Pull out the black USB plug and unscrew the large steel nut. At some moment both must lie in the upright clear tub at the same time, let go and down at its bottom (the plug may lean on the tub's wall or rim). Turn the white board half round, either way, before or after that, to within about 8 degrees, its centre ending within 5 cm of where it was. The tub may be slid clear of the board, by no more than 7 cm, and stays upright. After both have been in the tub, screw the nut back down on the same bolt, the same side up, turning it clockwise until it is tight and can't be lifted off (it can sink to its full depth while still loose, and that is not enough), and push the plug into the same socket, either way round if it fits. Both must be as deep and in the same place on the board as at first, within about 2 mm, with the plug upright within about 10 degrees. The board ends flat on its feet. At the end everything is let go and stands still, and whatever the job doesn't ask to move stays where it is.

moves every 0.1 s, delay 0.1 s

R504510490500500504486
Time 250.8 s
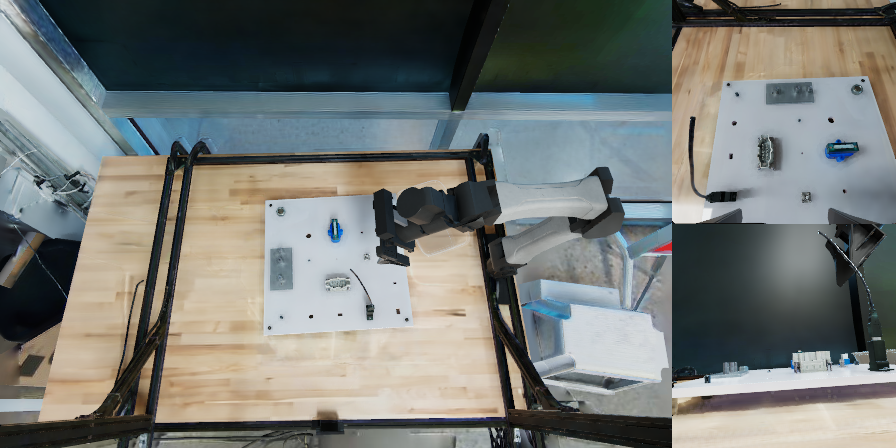C567 R521714329428569498498501600074

R509520480500499507486
R517533476500500505500
R520546476500501501490
R517549477500503501484
R516547480500504500500
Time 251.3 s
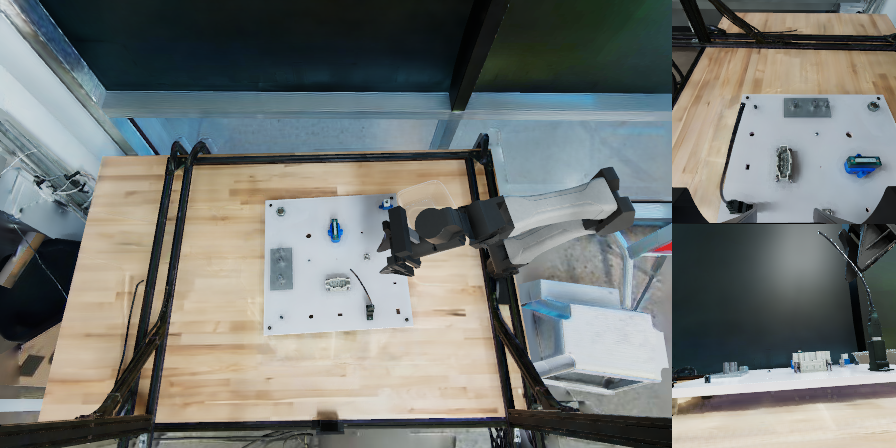C567 R522718320418557493493501600045

R514546480500505500494
R510545481501505500488
R510545483501505498500
R510538493502505496500
R507536496502505495490
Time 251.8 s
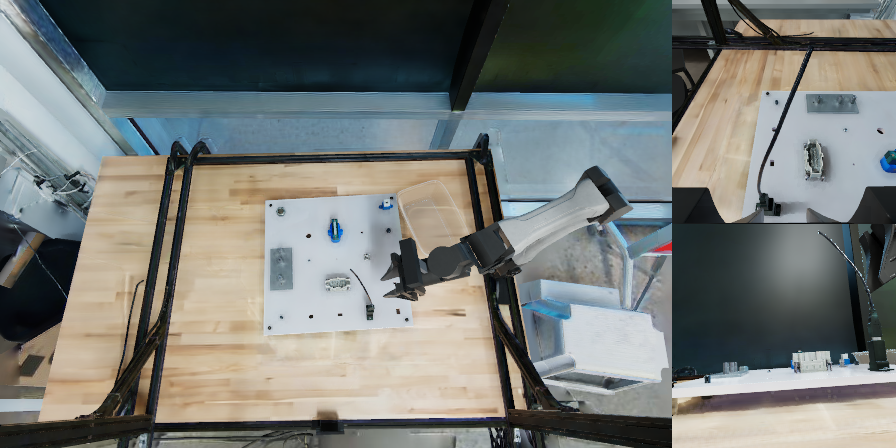C567 R525729308414550492492502600035

R506536495502505495491
R506537493502504494500
R507537495503503494500
R507533498503503494500
R508531499503503494500
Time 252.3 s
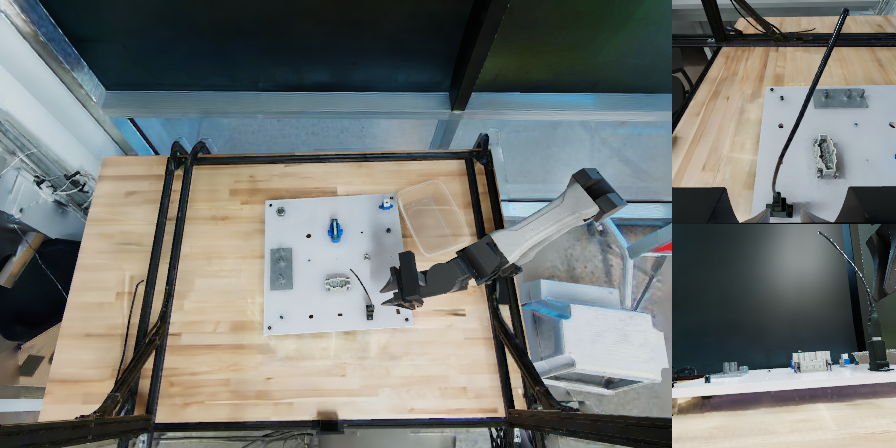C567 R524733304413549493493502600026

R508530499503503494500
R508530499503502495500
R508530499503502495500
R508530501503502494500
R509528503503502494500
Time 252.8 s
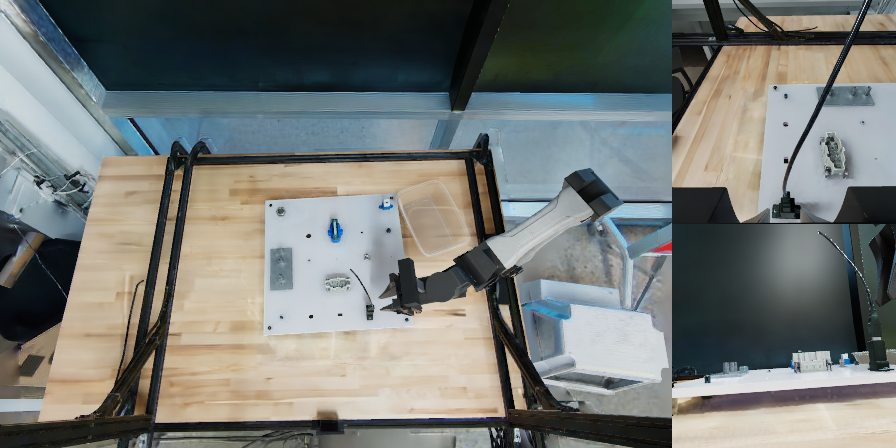C567 R523736302413549494494502600026

R509525504503502494500
R509524504503502495500
R509523504503501495500
R509523504503501494500
R508520504503501495500
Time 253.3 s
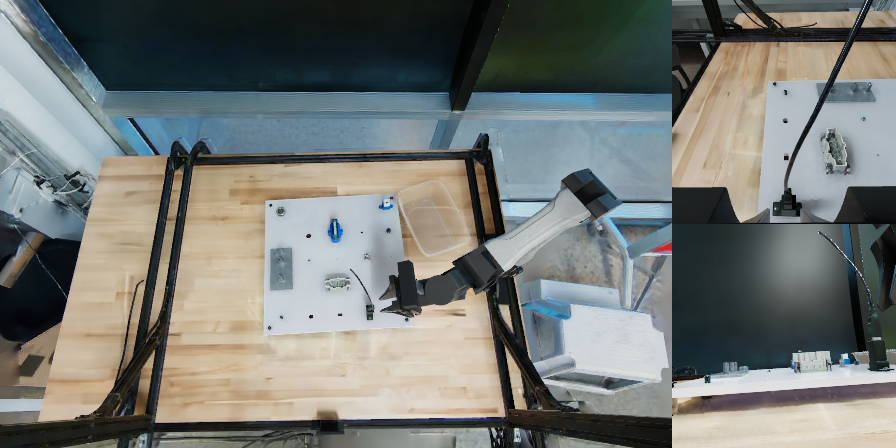C567 R524739302414550495495502600026

R505511502501501497500
R503505502
hold
hold
hold
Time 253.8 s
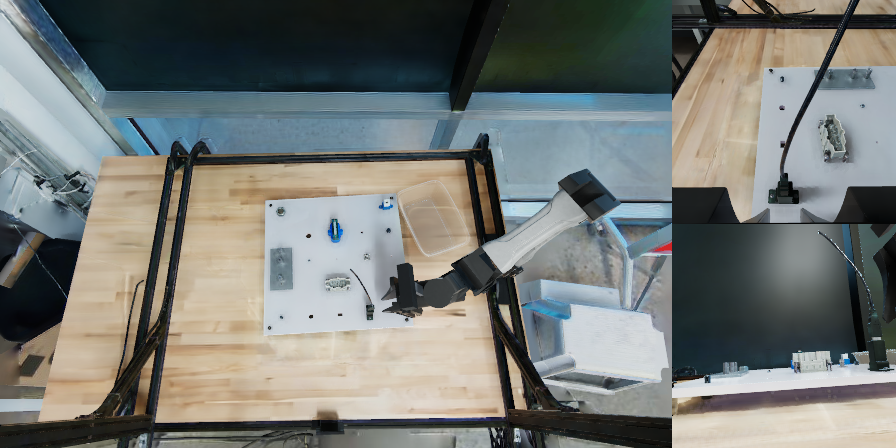C567 R525742302415553496496500600026

R495503500
R489506499
R485507499
R485504499
R486500499
R489496497
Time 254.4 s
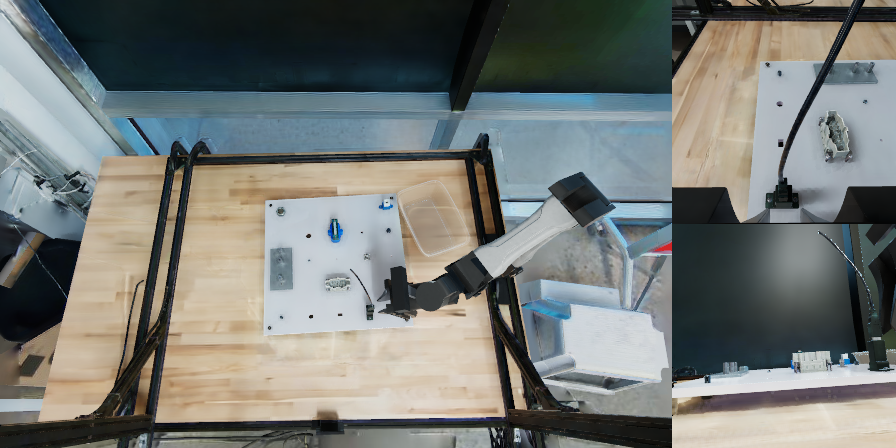C567 R523747302416555498498499600026

R488494496499497502500
R486493495499497503500
R485494495499497502500
R485494495499497502500
R485490494498497503500
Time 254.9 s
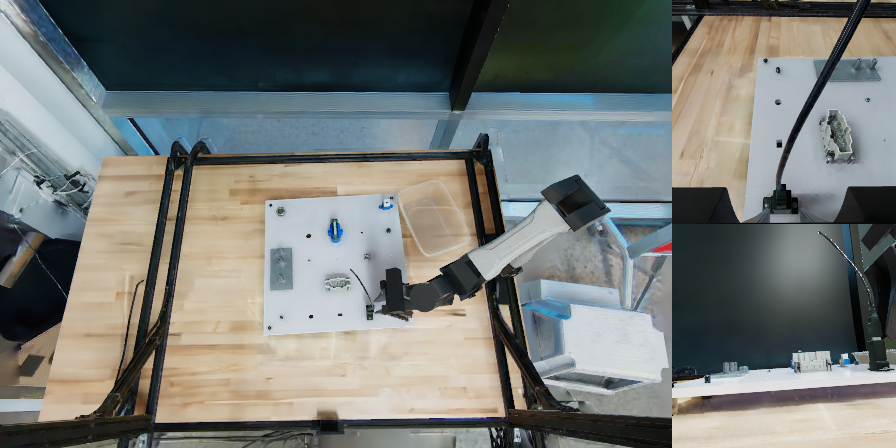C567 R521750303417556499498498600026

R486486494498497504500
R487485494498498504500
R488484494498498504500
R488484494498498504500
R487484494498498504500
R489486494498498504500
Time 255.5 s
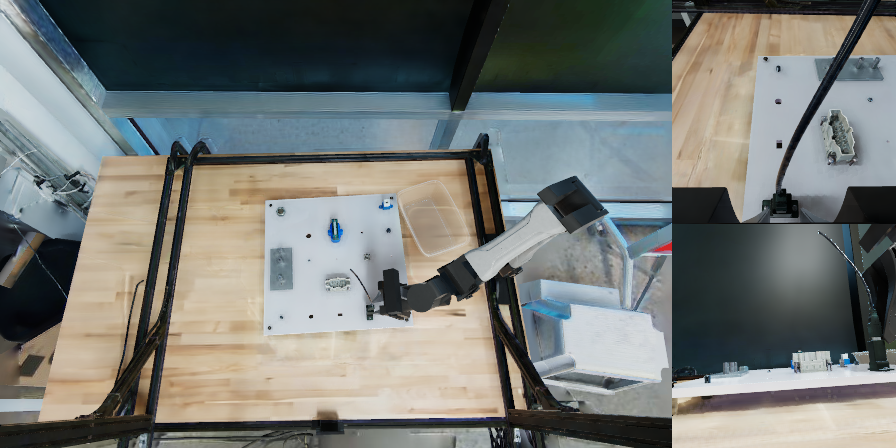C567 R520749302417556498497499600026

R494491496499498502500
R498497498
hold
hold
hold
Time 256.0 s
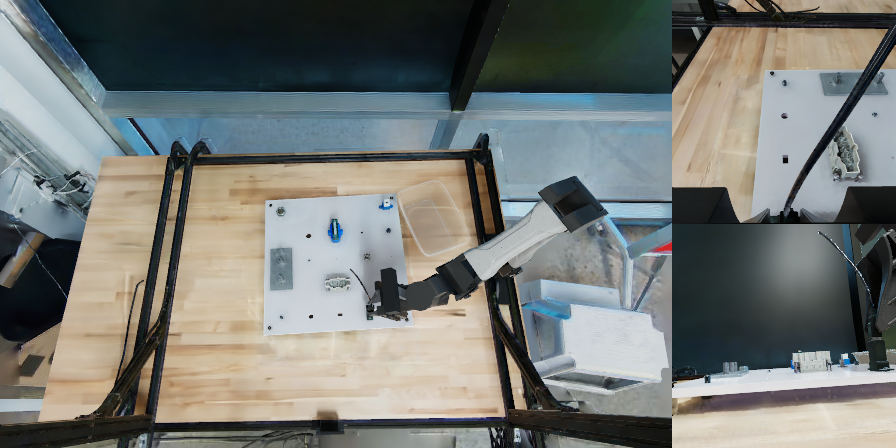C567 R517746301415553496495500600026

hold
R501501501500501500474
R500501501500501500474
R500501501500500500489
R501501499499500500495
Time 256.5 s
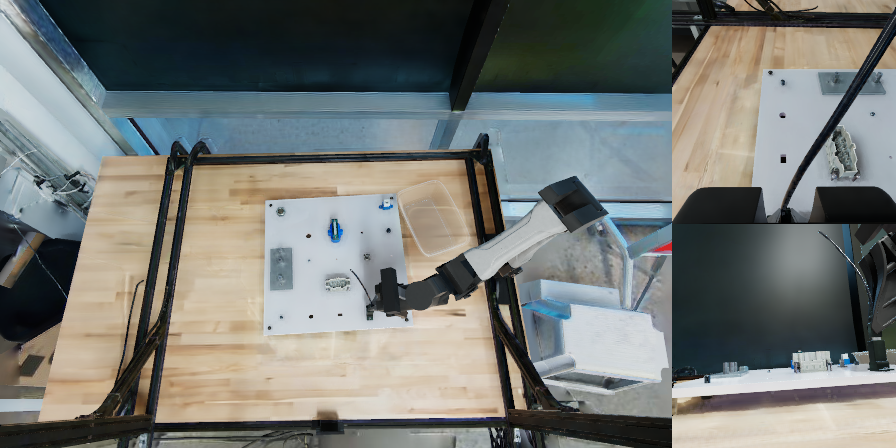C567 R517746302416554496495499600006

R501501499499500500495
R501501499499500500495
R501501500
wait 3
R500496500
R499490500
R499486500
R498481500
R498481499
R497482499499500503495
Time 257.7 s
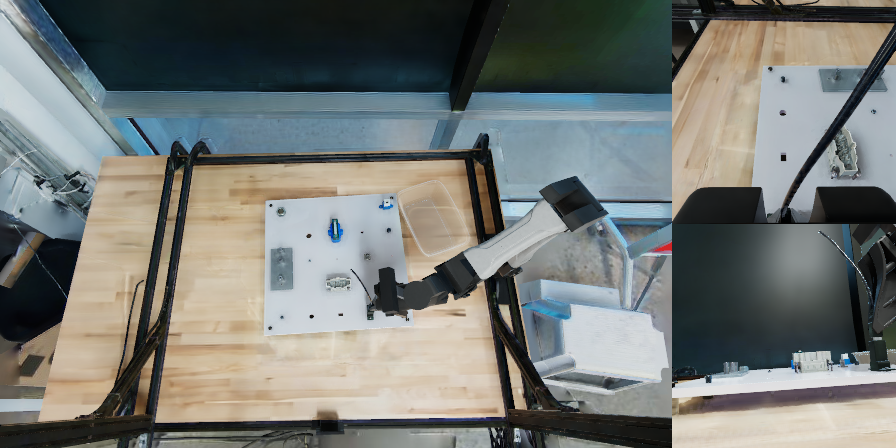C567 R518746302418557496495499600006

R497482498499500504495
R497482498499500504495
R496482499499500504495
R496482499499500504495
R496482498499500505495
R495482498499501505495
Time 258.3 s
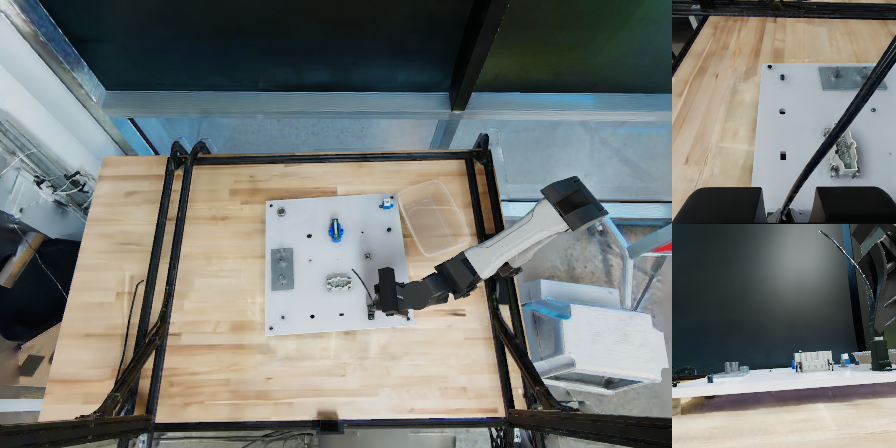C567 R518746302418558496495499600006

R494483498498501505495
R493483499498501505495
R492484499498501506495
R493484498499501505495
R493485498498501505495
R493486499498501505495
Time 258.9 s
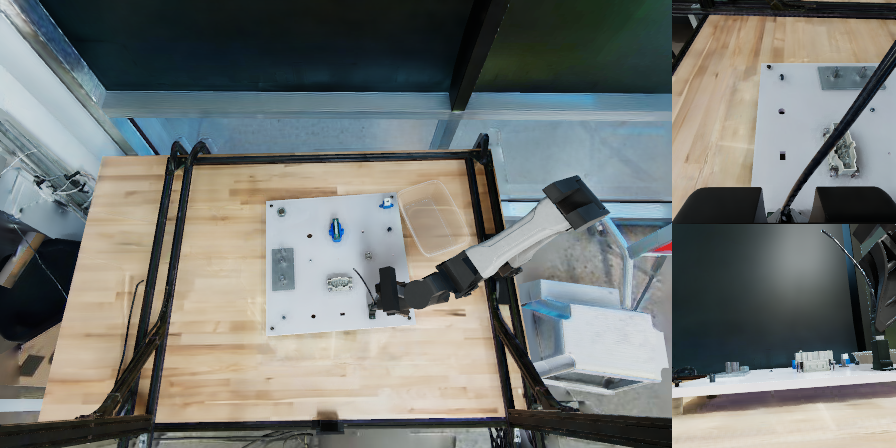C567 R519746302418558496495499600006

R493487499499501504495
R494489499499501504495
R495492499499501503495
R497496501
hold
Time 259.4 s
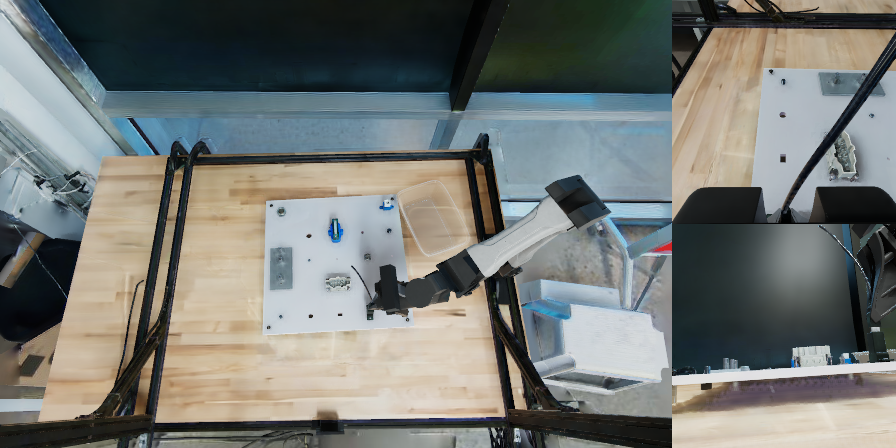C567 R517743302417555495495501600006

hold
hold
hold
hold
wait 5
R511524503504499492495
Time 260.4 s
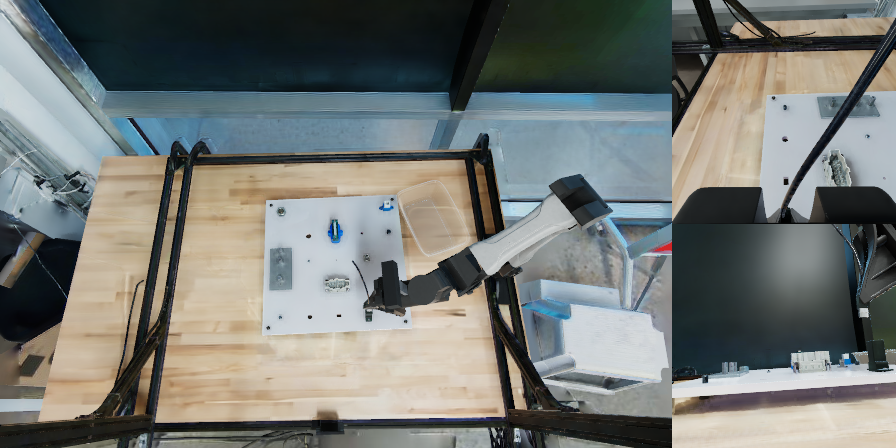C567 R513732301410544495497505600006

R520557504507497483495
R519558504507497483495
R517548503505497487495
R513531500503497491495
R508515498501497495495
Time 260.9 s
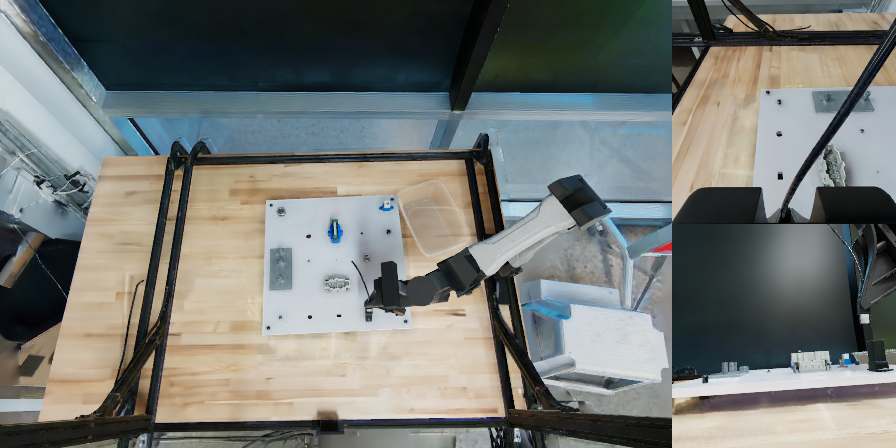C567 R515739302414551498498500600006

R503505498
R502503499
R502502500
hold
hold
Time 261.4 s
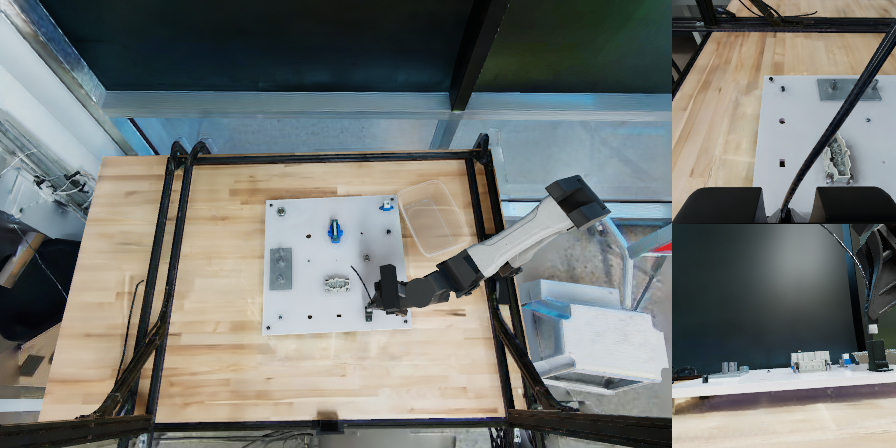C567 R517742302416554496496500600006

hold
R508495513497506496495
R516491525494512491495
R510485519492511495495
R504476518489514499495
R506470520487516498495
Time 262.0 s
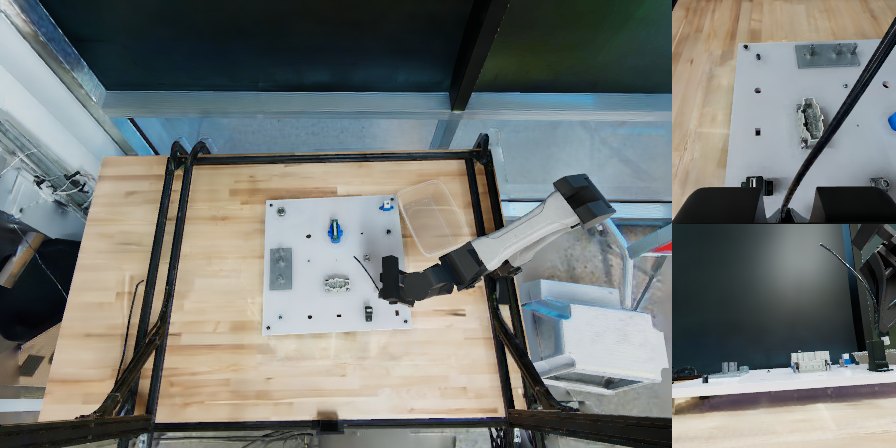C567 R525746309425566503503499600006

R502470516488514500495
R500469517487515502495
R505472520487515500495
R504476519489514500495
R503476519489514501495
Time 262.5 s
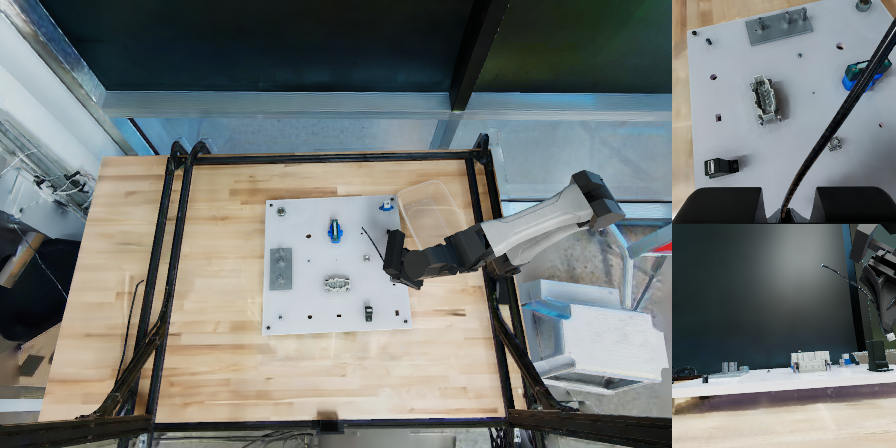C567 R533744320435575511523505597006

R506478522489515499495
R505479521490513500495
R504479522490513501495
R507480524490514499495
R506481522491513500495
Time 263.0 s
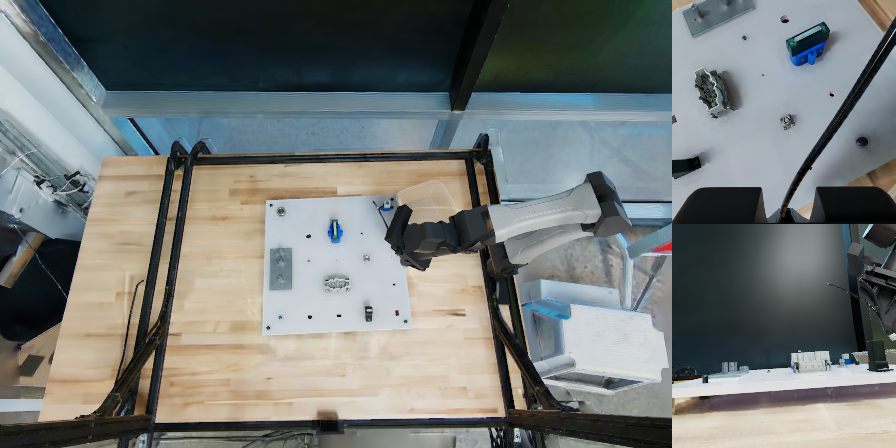C567 R540743331447584515542510590006

R505481523492513500495
R507482526491513499495
R505482524493512500495
R505484525493511500495
R508486528493511498495
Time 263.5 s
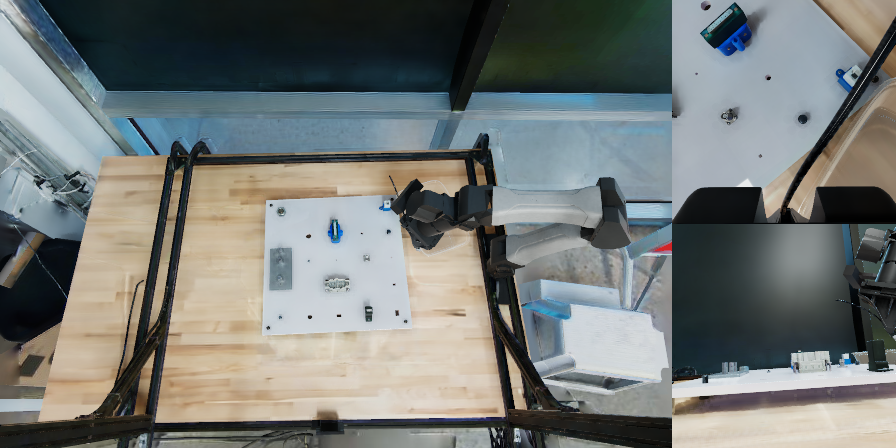C567 R549743342460590516561513578006

R506487527495510498495
R506488528495510497495
R509489531495511496495
R507489529496509497495
R508493531496510496495
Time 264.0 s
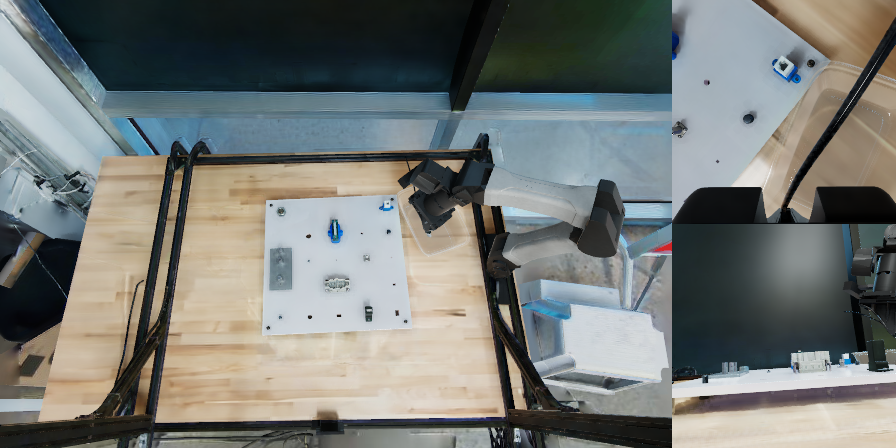C567 R558743354476596512578512562006

R509497533495512494495
R505497527497509496495
R503504524497509496495
R503510524497511495495
R502521523496514493495
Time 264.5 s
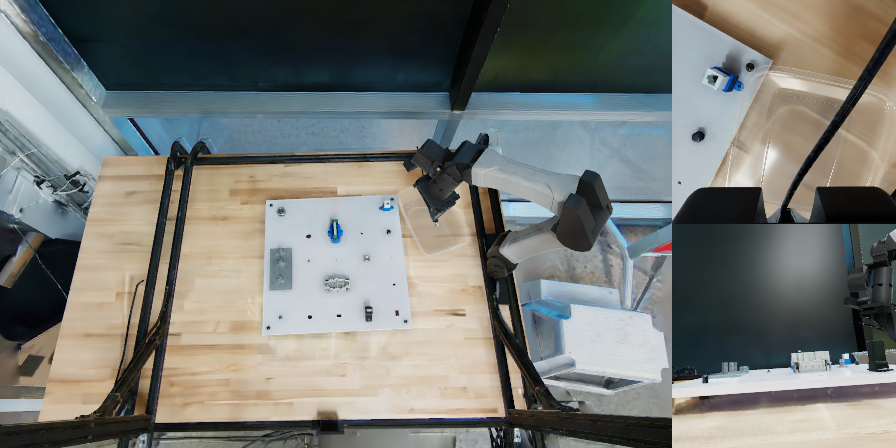C567 R563746362487599506586508550006

R499524518497513494495
R497523514498512495495
R500515509499509496495
R501515506500508496495
R501515505501507496495
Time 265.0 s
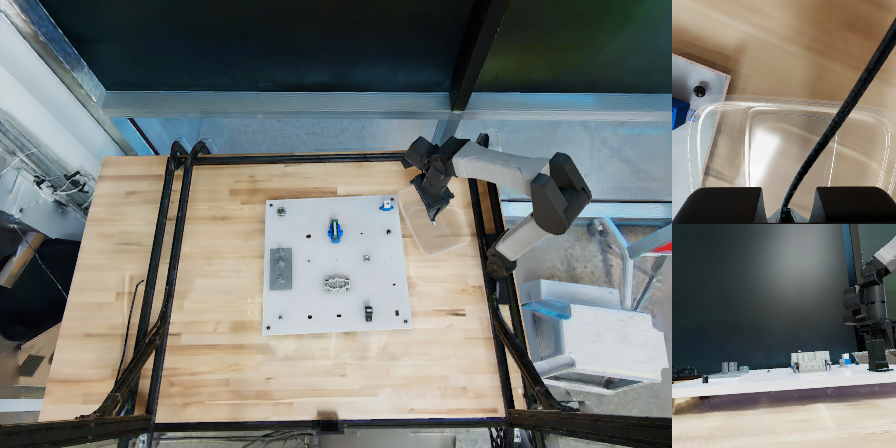C567 R563755366495600500592505540006

R501516505500507496495
R502515504500506496495
R501512506501506497495
R501508506502505497495
R502508506502505497495
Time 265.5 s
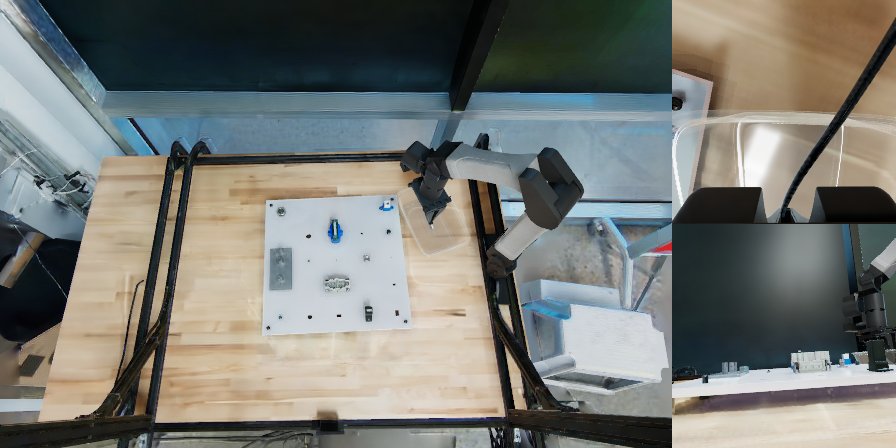C567 R563760366498600498593503536006

R502509506502504498495
R502511506502503498495
R502509505502503498495
R502506505502503498495
R502503505502503498495
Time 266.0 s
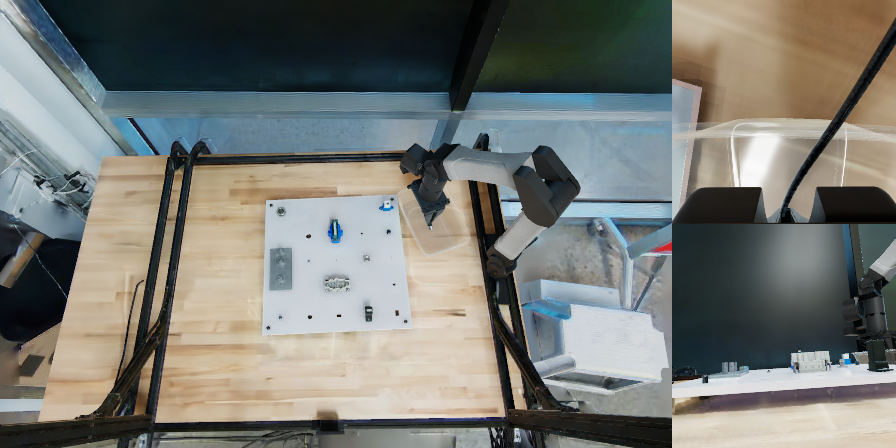C567 R563763366498600498594503535006

R502503506502503498495
R501503506502503498495
R502503505502503498495
R501503505502502498495
R501502505502501498495
R502502505
